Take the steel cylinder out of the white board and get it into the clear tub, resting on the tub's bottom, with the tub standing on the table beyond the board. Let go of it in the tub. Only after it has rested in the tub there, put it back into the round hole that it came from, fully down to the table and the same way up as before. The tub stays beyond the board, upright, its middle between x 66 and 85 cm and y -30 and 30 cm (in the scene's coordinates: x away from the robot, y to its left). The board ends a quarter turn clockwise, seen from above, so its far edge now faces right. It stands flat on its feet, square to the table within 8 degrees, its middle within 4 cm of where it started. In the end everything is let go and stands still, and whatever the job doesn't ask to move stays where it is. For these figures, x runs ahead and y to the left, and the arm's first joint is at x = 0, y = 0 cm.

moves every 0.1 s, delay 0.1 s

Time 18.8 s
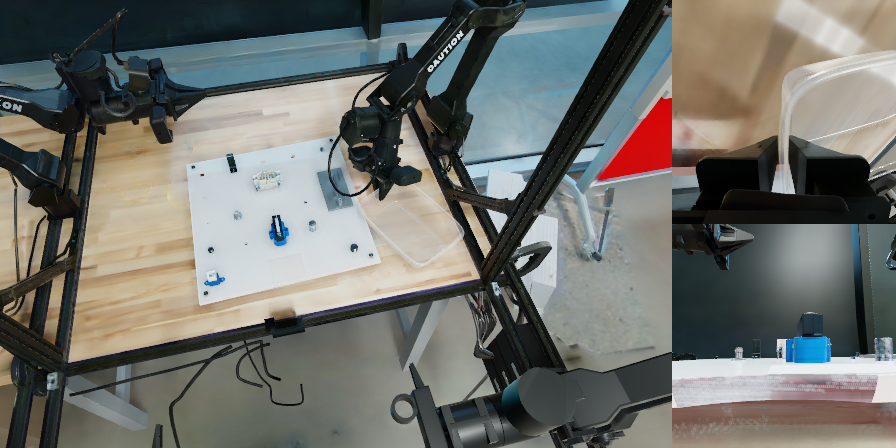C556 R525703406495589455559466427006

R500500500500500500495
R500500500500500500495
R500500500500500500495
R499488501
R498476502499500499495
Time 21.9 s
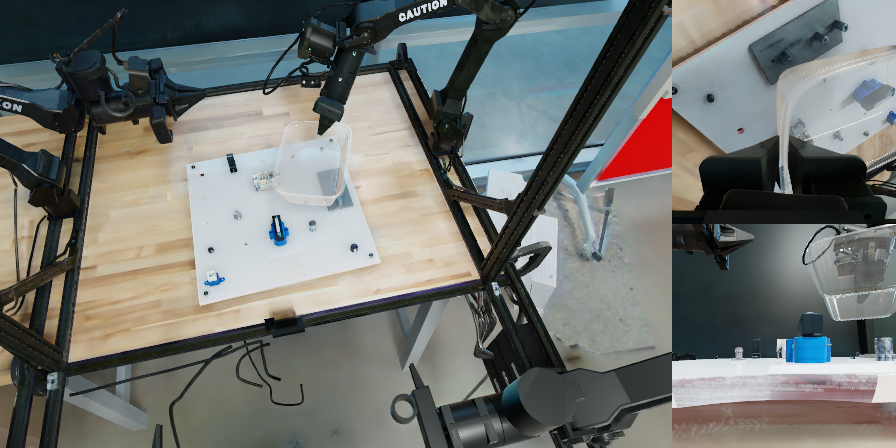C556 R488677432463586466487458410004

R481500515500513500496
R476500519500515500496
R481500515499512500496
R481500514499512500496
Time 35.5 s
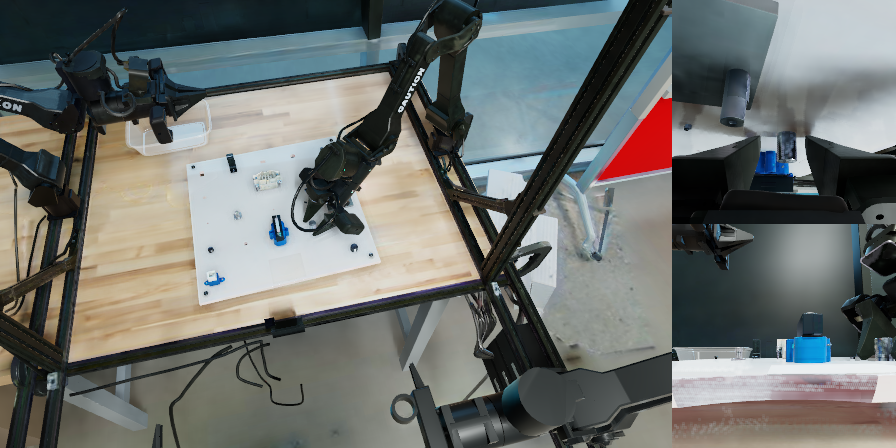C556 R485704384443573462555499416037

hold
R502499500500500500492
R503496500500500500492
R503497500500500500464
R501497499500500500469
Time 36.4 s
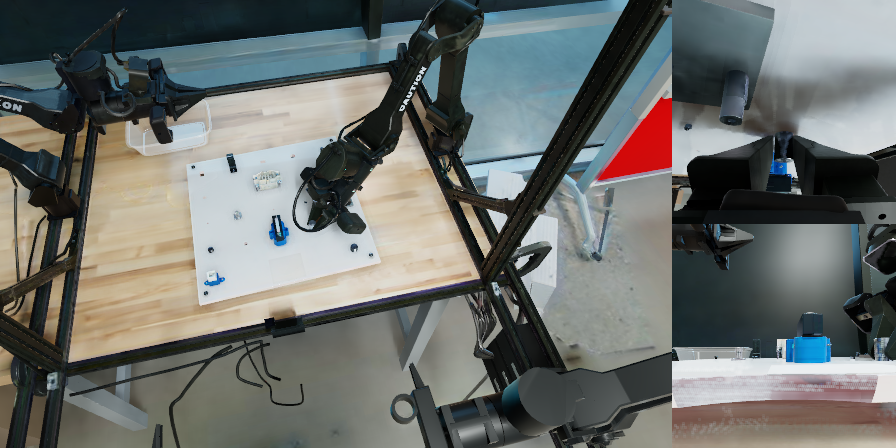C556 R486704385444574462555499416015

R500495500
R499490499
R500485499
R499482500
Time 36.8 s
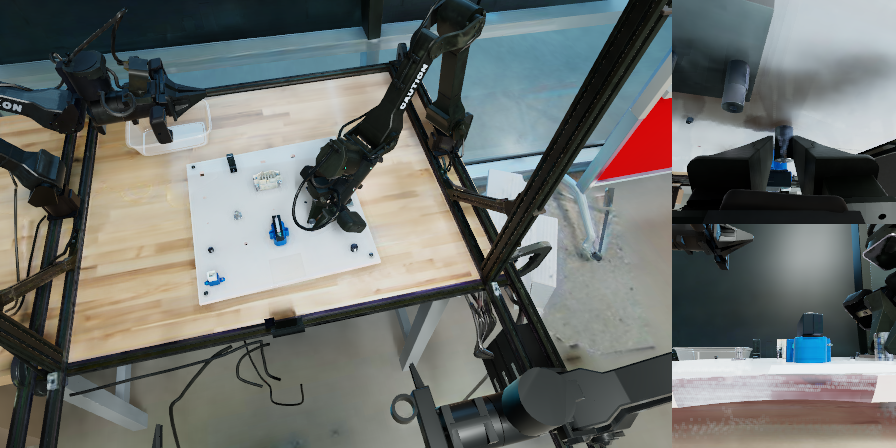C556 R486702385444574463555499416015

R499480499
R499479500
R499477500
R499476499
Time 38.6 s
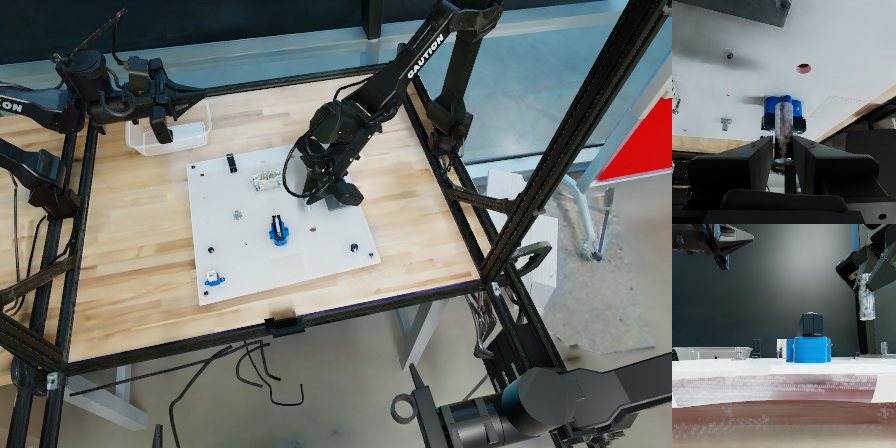C556 R482685391443574464552499415015

R481495531500506500490
R480497530499507500490
R479499530499507500490
R479499530500508500490
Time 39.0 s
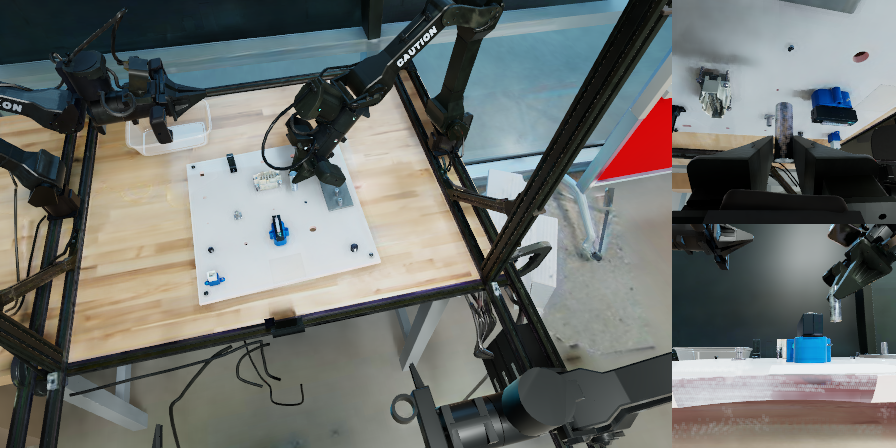C556 R474683404440573469544498410015

R480499531500507500490
R480499531500507500490
R480500531500507500490
R479498530500508500490
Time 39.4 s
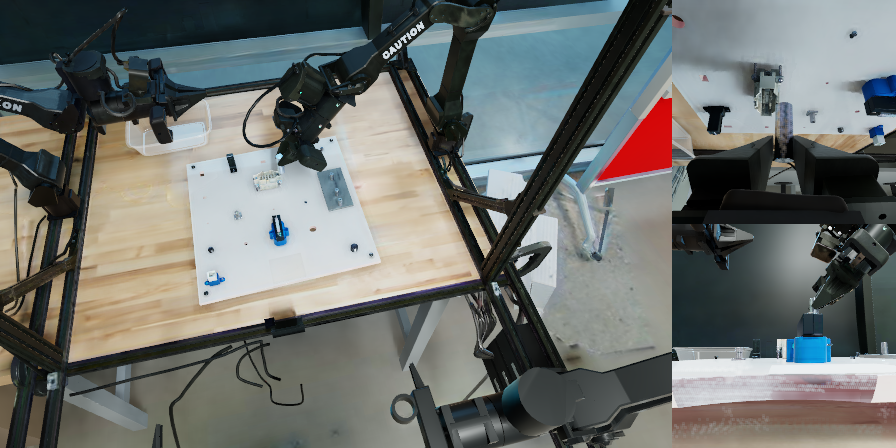C556 R466683416437573475534498406015

R479499531500508500490
R479499531500507500490
R479499530500507500490
R478499529500507500490
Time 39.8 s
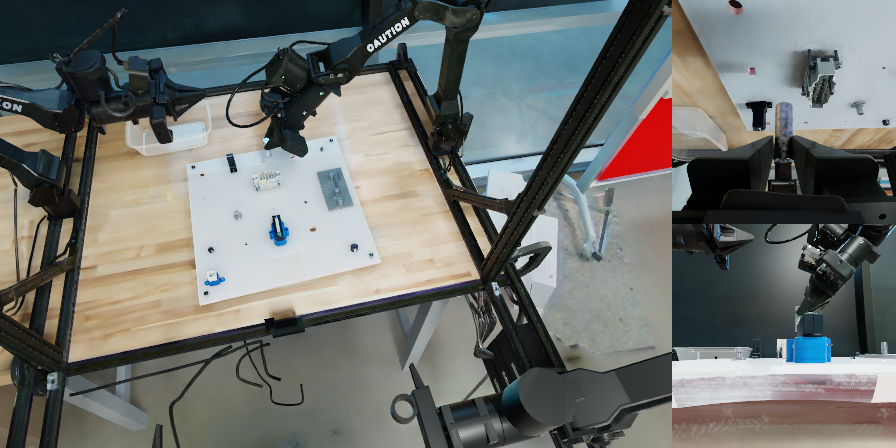C556 R457682428434573482524498403015

R477500529500506500490
R475499528500505500490
R475499527500505500490
R474499525500505500490
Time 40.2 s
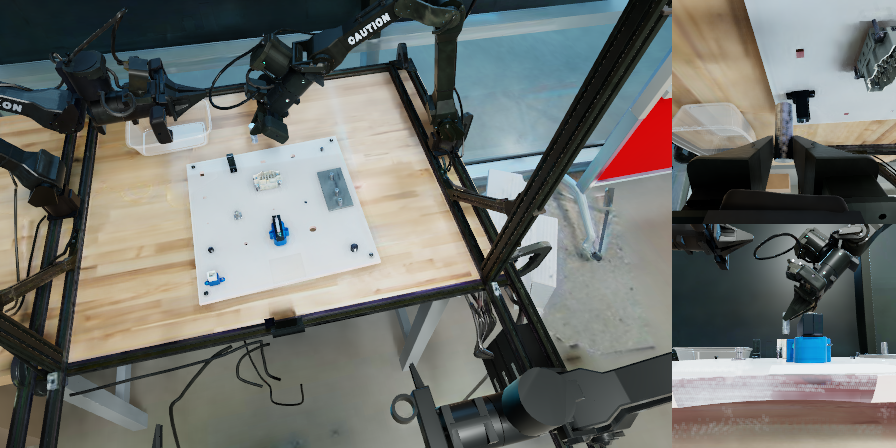C556 R448682439433573488516498401015

R472500524500504499490
R471500523500504500490
R470500522
R469500520
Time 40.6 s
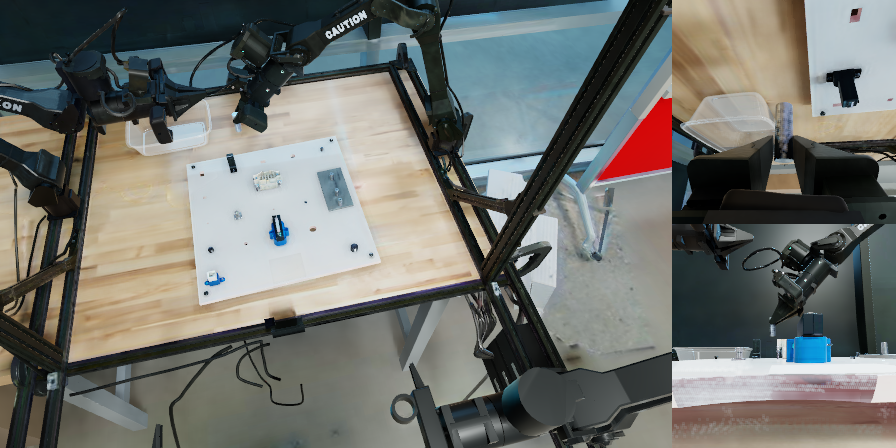C556 R436682449433574492510498401015

R469500518500501500490
R468500517
R467500516
R466500515
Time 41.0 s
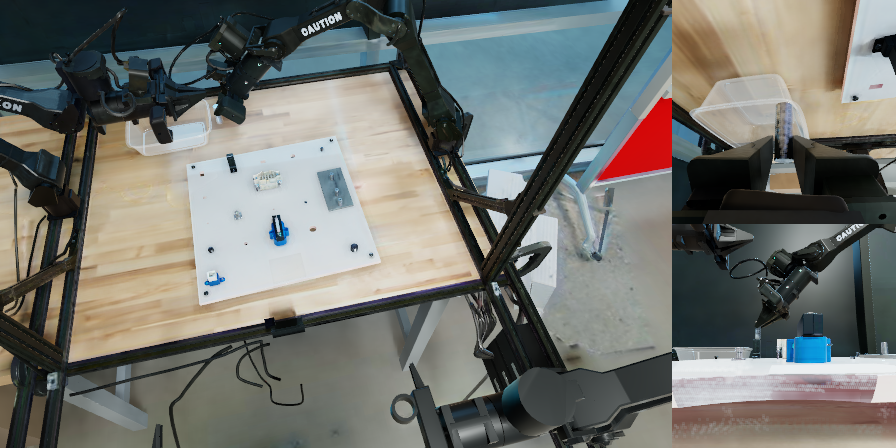C556 R423683456433574493509498400015

R466504514
R466507513
R470508510
R475515505
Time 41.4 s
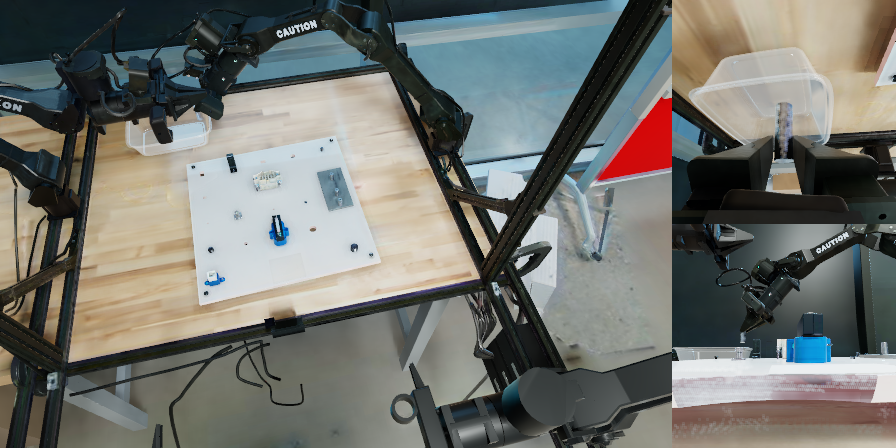C556 R410685461433574493509498400015

R480521501
R483521500
R489514500
R492510500
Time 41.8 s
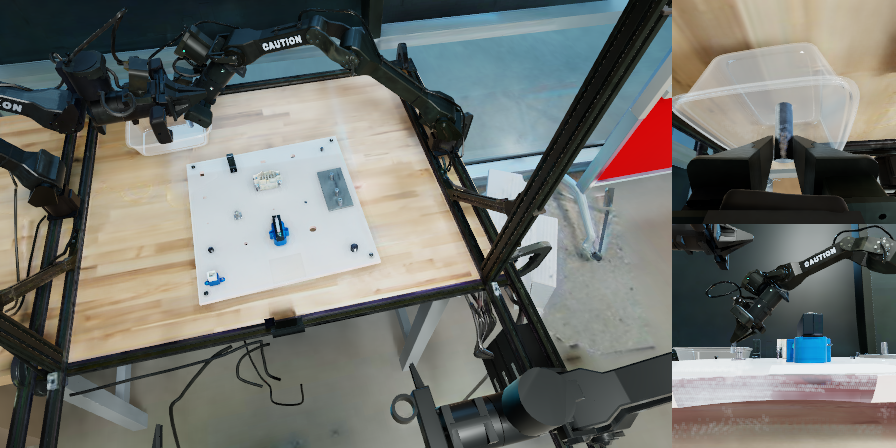C556 R402693461433574492509498400015

R493511500
R493511499
R495509500
R495506500
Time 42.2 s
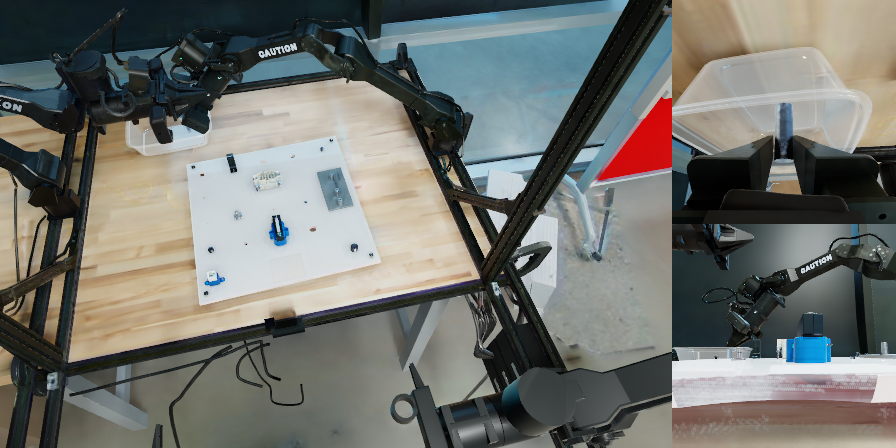C556 R400697461433574492509498400015

R496505500
R496505500
R497506500
R496505500
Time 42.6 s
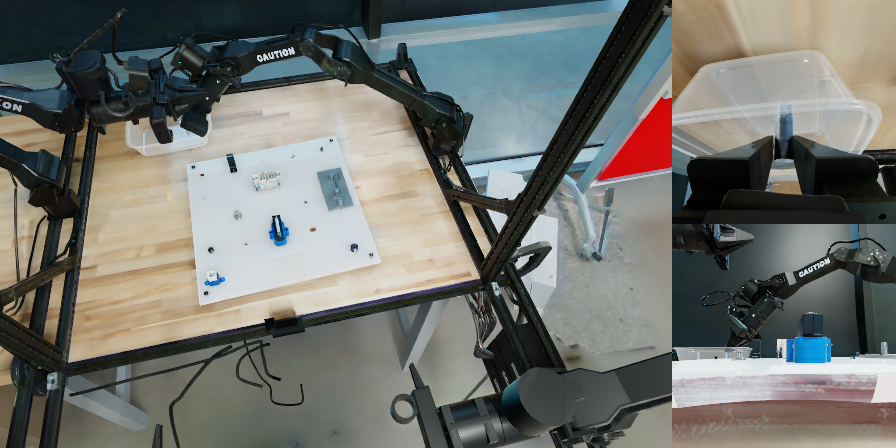C556 R398700461433574492509498400015

R498503500500500500490
hold
hold
hold
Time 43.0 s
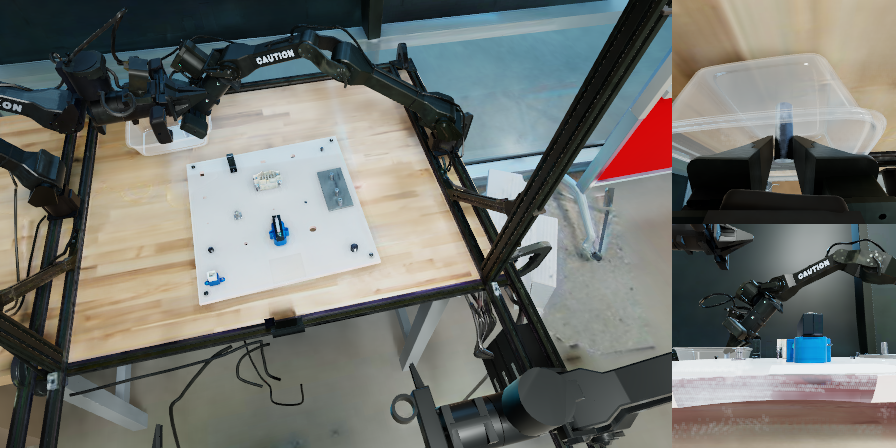C556 R398700461432573492509498400015

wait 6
R500501500
R500502501
R500503500
R500504500
R499505501
R499506501
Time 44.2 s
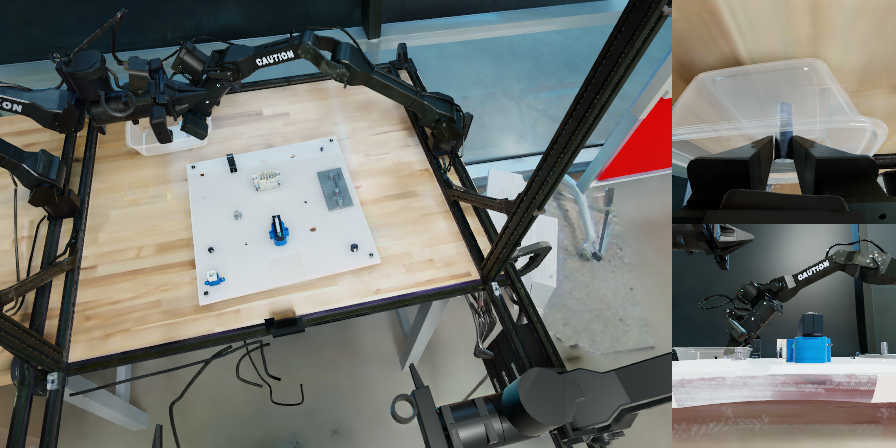C556 R398702461433574492509498400015

R500506501
R500505500500501499490
R500507500
R500500500500500500490
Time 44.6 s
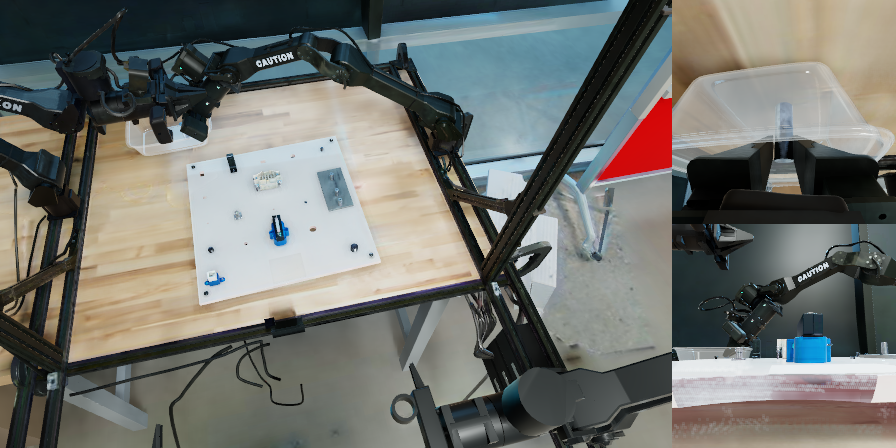C556 R397703461432573492509498400015

R500500500
R500502500
hold
R500500500500500499518
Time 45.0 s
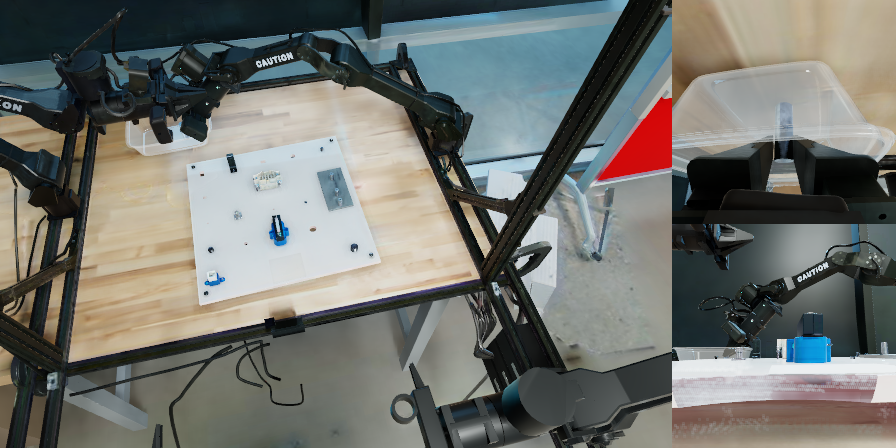C556 R397703461432573493509498400015

R501499500500500499518
R501500500500500499516
hold
hold
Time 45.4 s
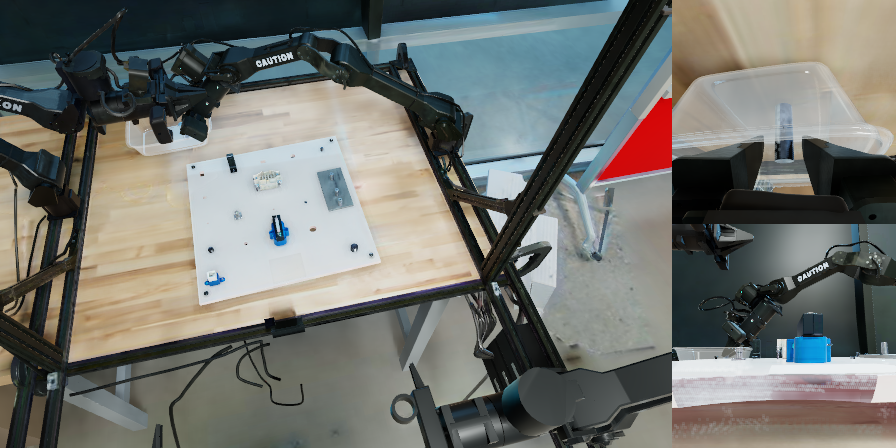C556 R398703461433574493509498400032

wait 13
R499501500500500500492
R500503500500500500492
R500501500500500500470
R500501500500500499474
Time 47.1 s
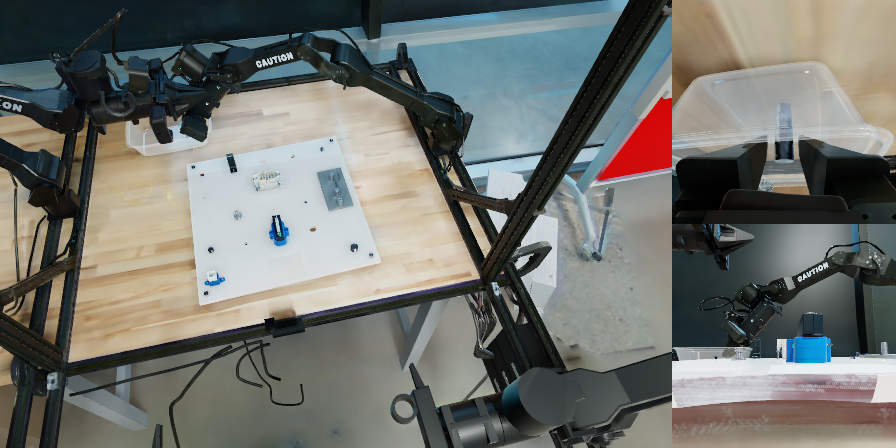C556 R398703461432573493509498400020

R499500500500500500485
R499500500500500500485
R500500501500500500485
R502490500
R504481500
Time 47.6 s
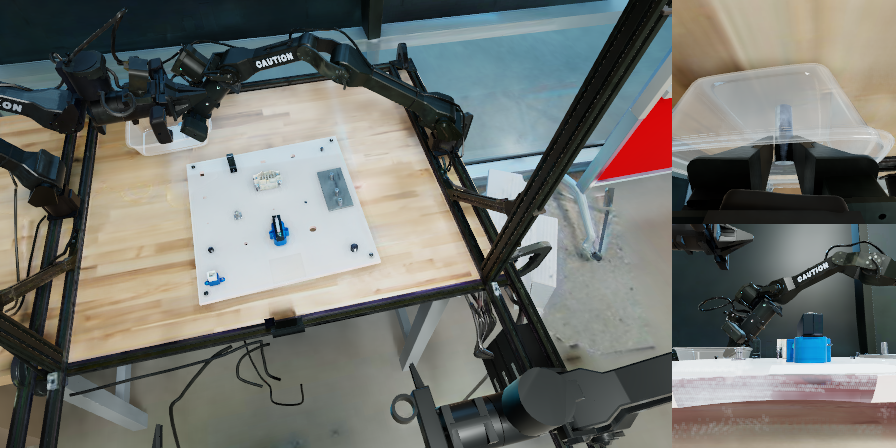C556 R398703461433574493509498400015

R509473501
R513468502
R515467502
R516466501
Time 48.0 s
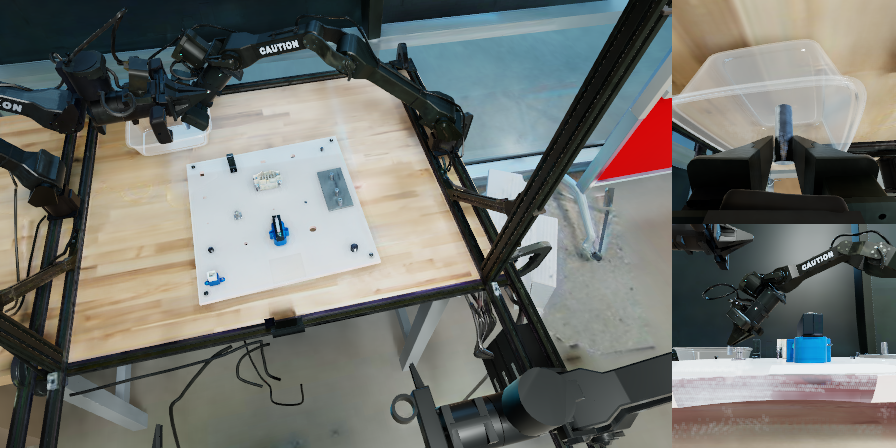C556 R402691461433574493508498400015

R510479500
R503493500
hold
hold
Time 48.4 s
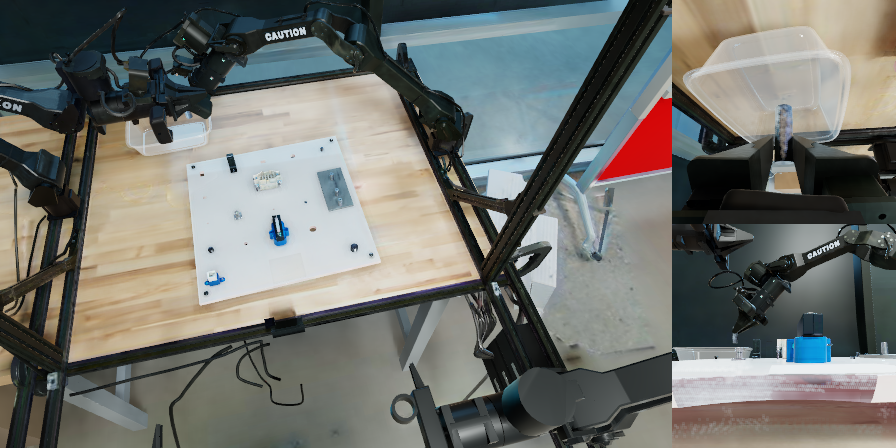C556 R404685462433574493508498400015

hold
hold
R511498497
R523499494
R532499491
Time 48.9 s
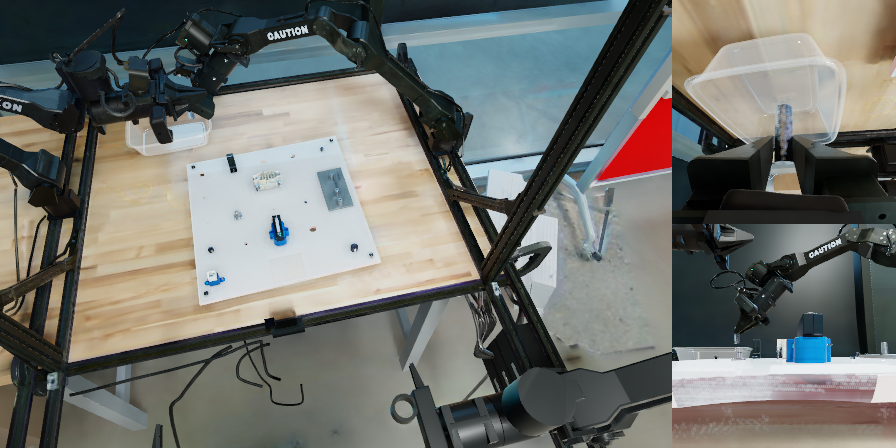C556 R407685461433574493508498400015

R535499491
R536498491
R524499495
R524498495500500499490
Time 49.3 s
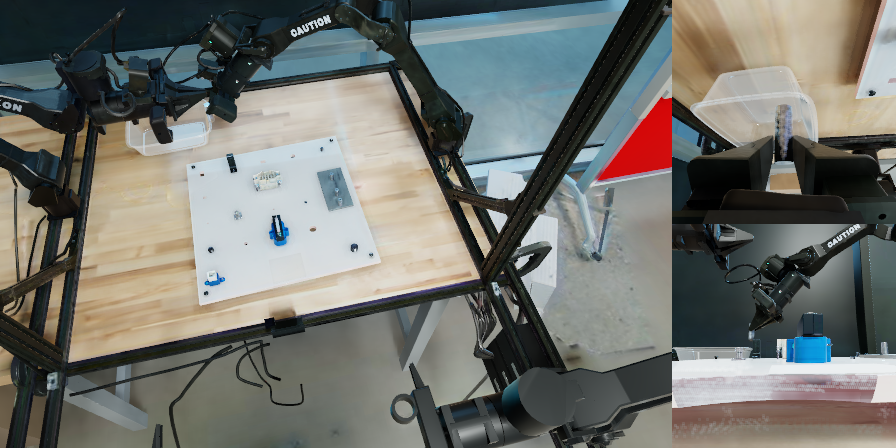C556 R420684457433574492509498400015

R529498492
R536498490
R523499493
R523500491499500500490
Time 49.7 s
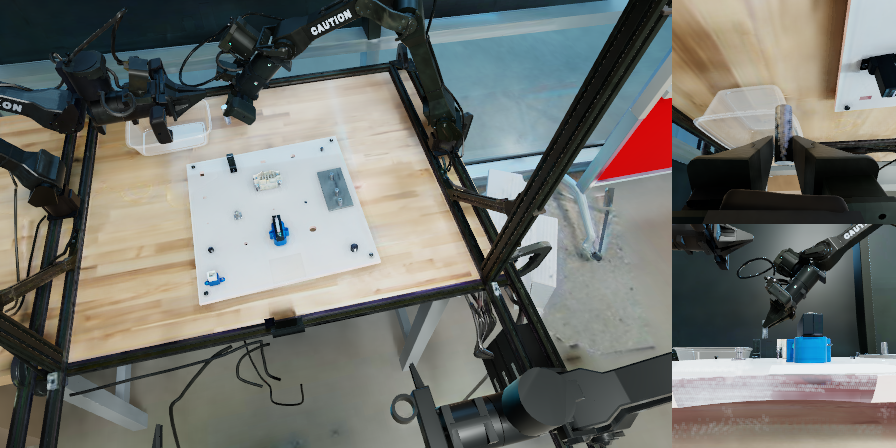C556 R433683454433574492510498400015

R528498487499499500490
R534499483499498499490
R522499489
R520499487499498500490
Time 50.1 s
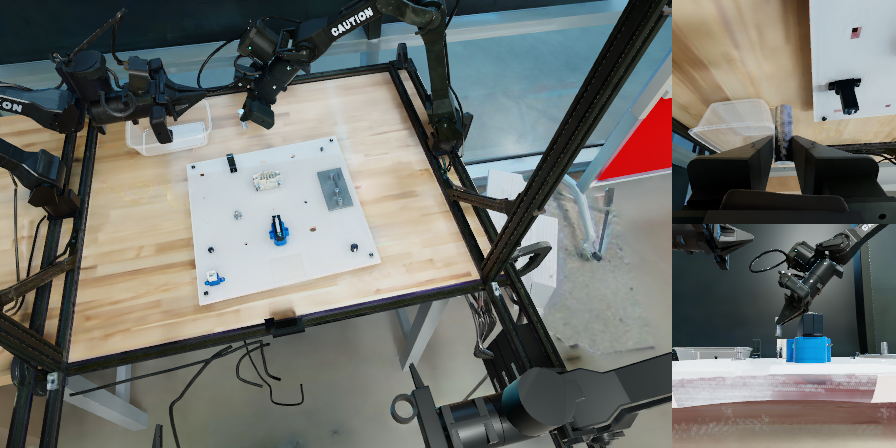C556 R443682449434575490511497401015

R524499481498496500490
R528500477497496499490
R519500484498497499490
R516500482498497500490
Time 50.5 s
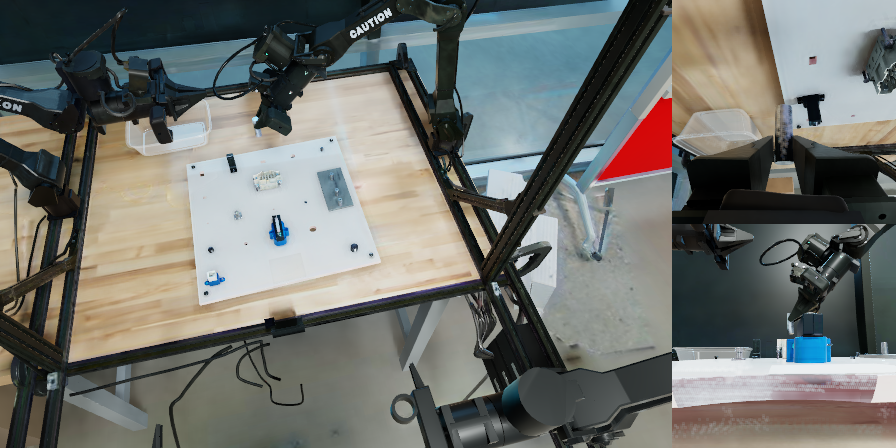C556 R452682442435575485516494401015

R519501476497495499490
R523501469497493499490
R516500480498496499490
R513501480498496499490
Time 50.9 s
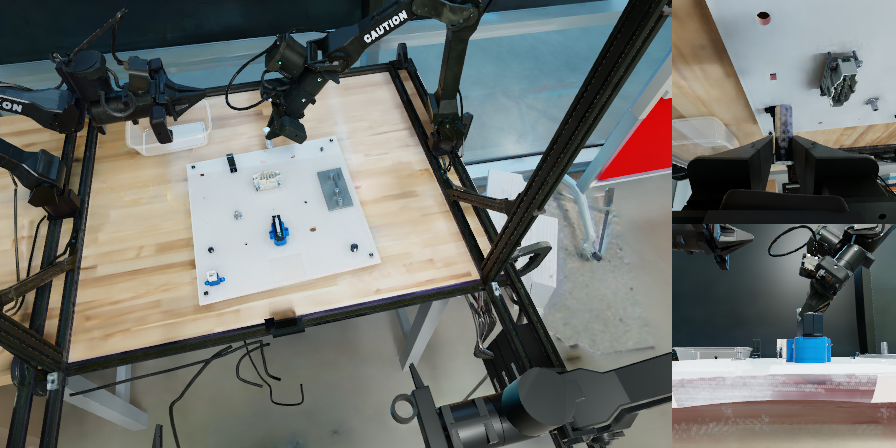C556 R460682433437575479523491403015

R515501473496494499490
R519502466496492499490
R513501478497495499490
R512500479497495499490
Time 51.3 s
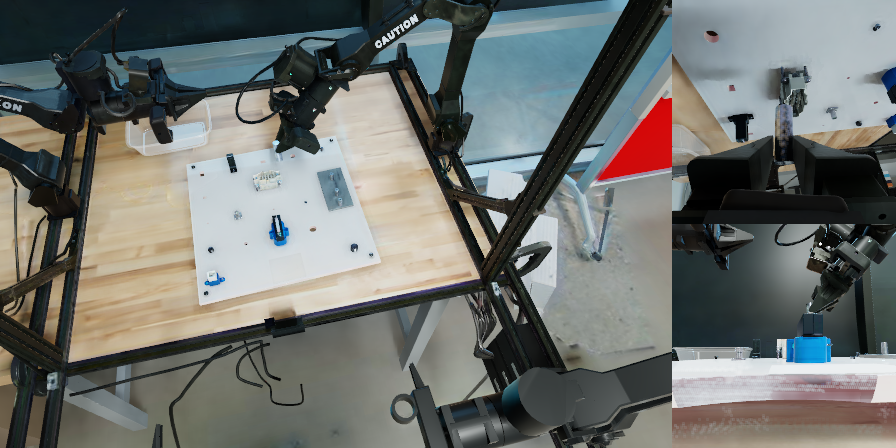C556 R466682421441575470531486406015

R514500473496494499490
R518502466496492499490
R512502478497495499490
R512501478497495499490
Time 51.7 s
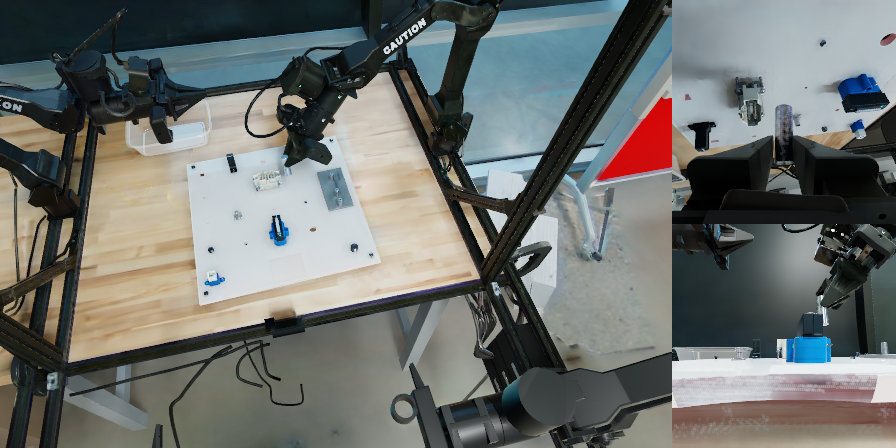C556 R472683412444574462538482409015

R515501473497494499490
R518501466496493499490
R512500478497495499490
R511503479497496499490
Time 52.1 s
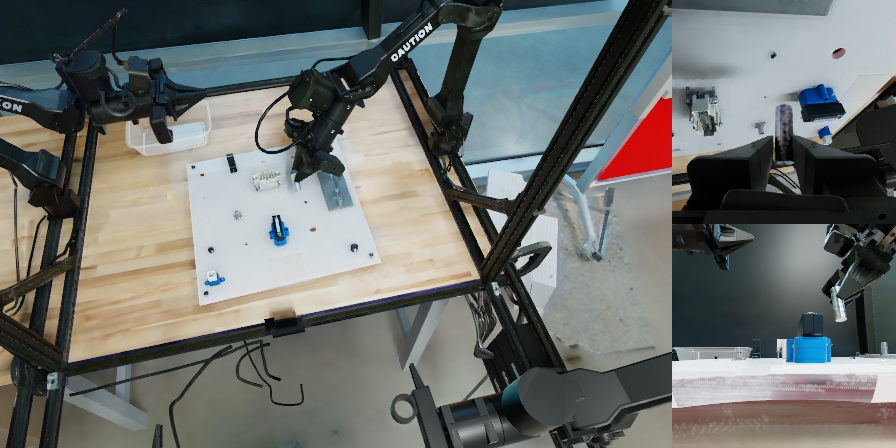C556 R478683400449573454545477414015

R513505475497495499490
R515507471497494499490
R510505480498496499490
R506509487
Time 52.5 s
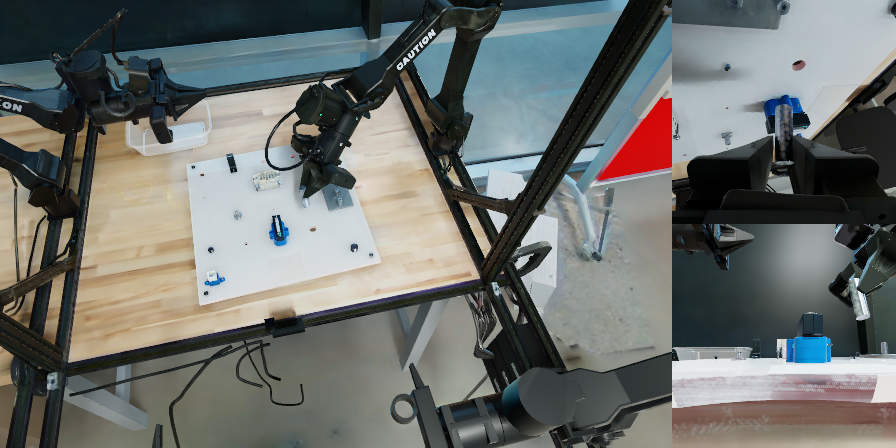C556 R483685392453572449550474418015

R503513491
R503514493
R501510494499500500490
R501508495
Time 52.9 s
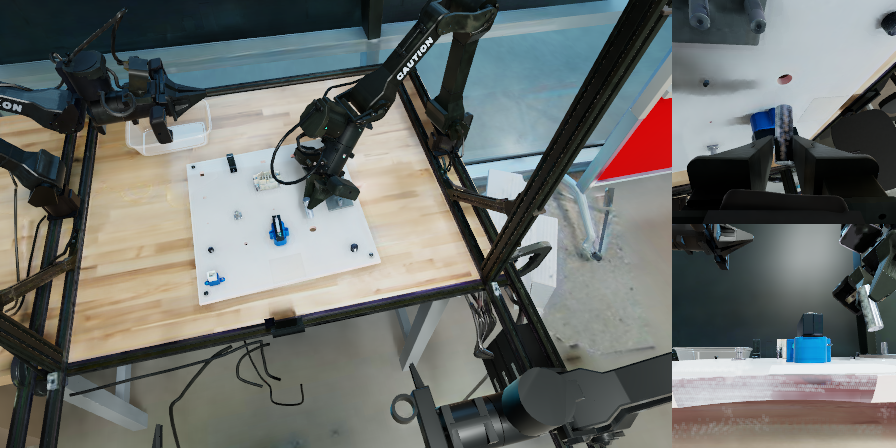C556 R484690388454572448551473418015

R501507496
R501505497
R501505497
R501506497
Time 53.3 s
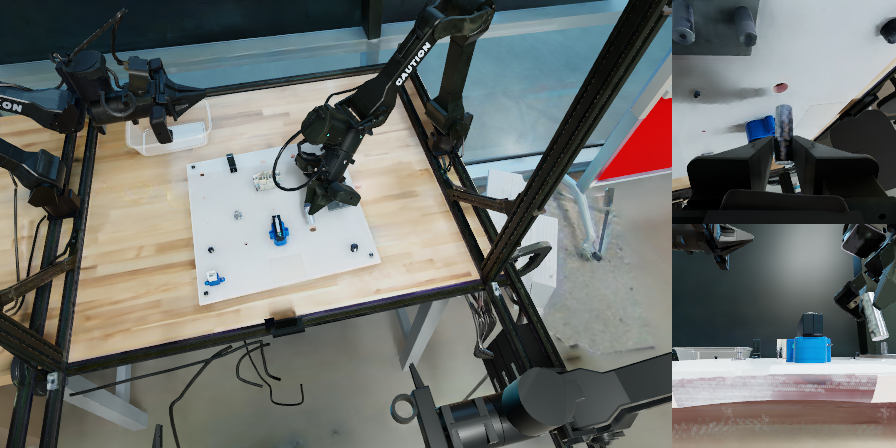C556 R485692387454571447551473419015

R501505497
R500504498
hold
hold
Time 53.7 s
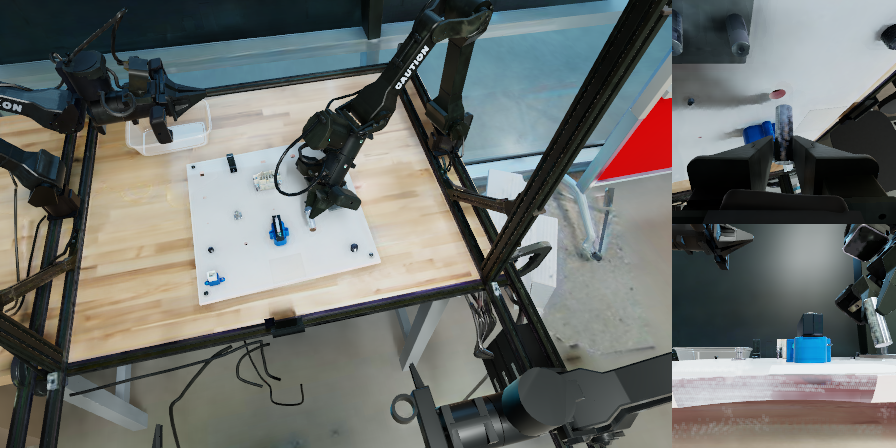C556 R485693386454571447551473419015

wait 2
R501502500
R502504499
R502504499
R501501499
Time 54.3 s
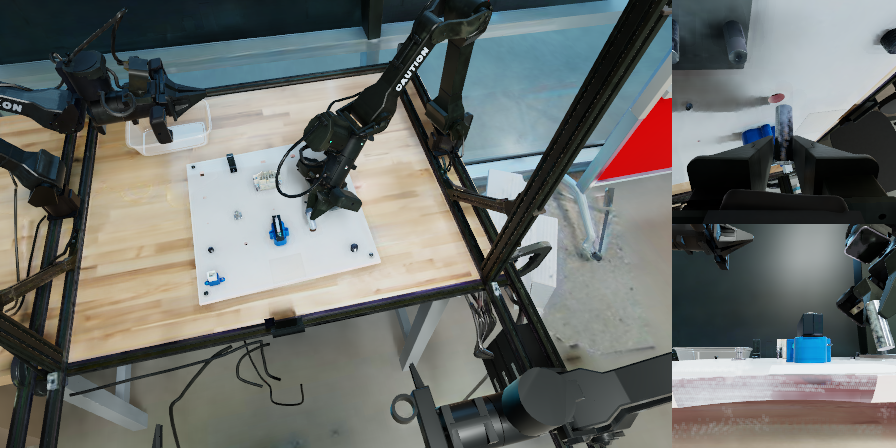C556 R486694385454571447551473419015

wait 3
R500501501
R501503502
R501506501
R500506500
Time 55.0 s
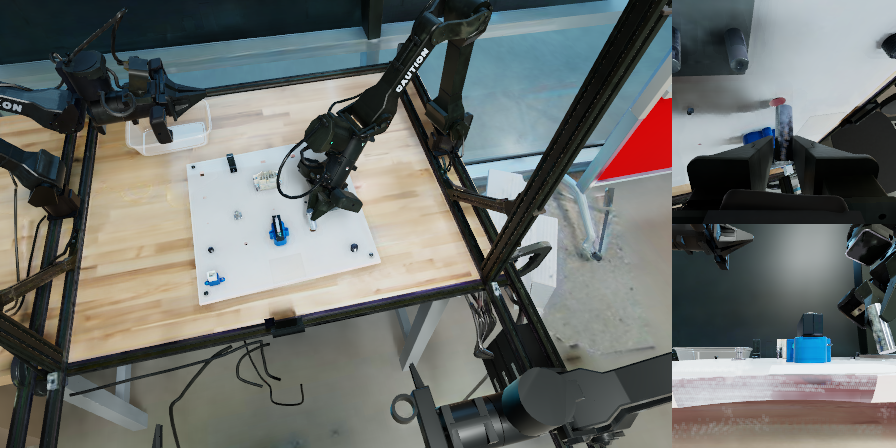C556 R486695386454571447551473418015

R500504500
R500504500
R500504500
R500505500
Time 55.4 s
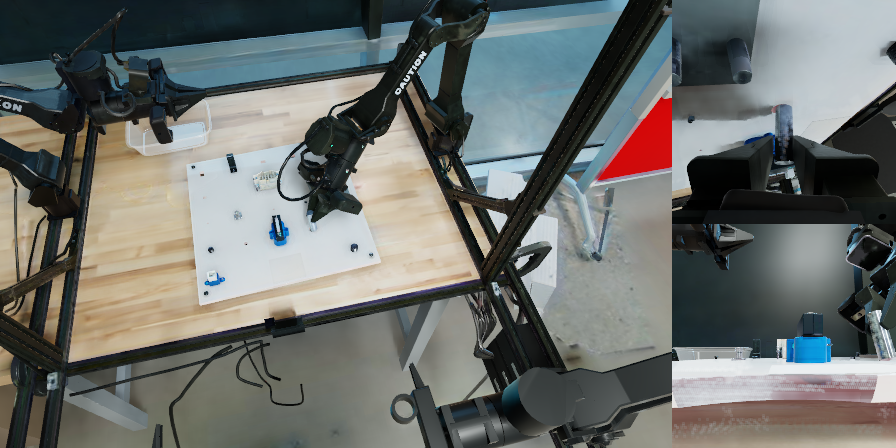C556 R486697386454571447551473418015

R501506500
R500500500
R500500500
hold
